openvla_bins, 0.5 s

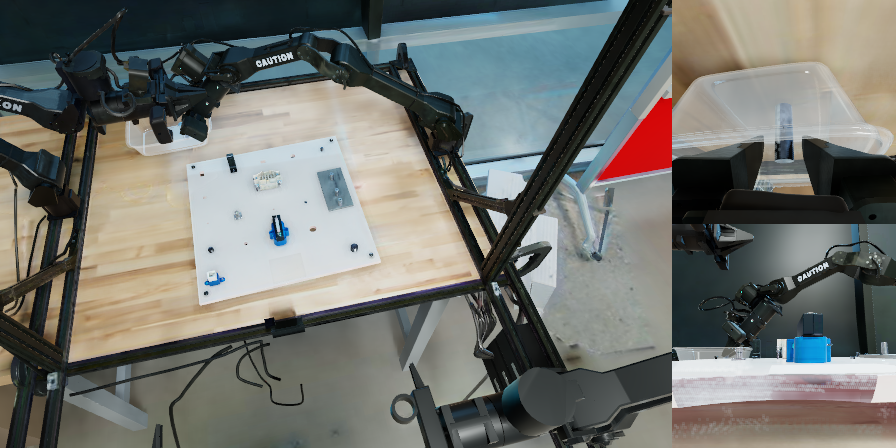R -393 -253 1135, -67 46 58, 7 82 -57, 32. Camera 838, 0 -56 -83

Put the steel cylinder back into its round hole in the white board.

128 129 129 128 127 128 0
